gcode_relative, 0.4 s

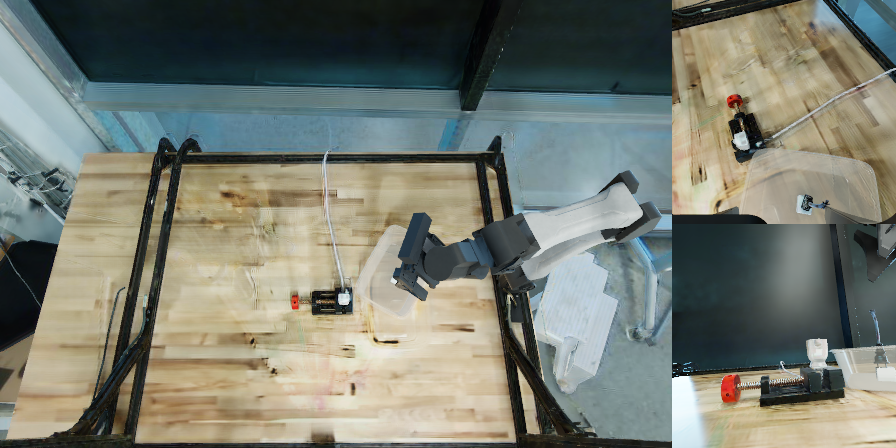R 287 28 201, 67 -27 -69, -37 -93 0, 74. Camera 433 316 1080, 0 -41 -91, -100 0 0

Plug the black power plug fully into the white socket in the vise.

G91 G1 X-16.7 Y4.8 Z-22.1 A0.0 B1.0 C-12.8 S73.7
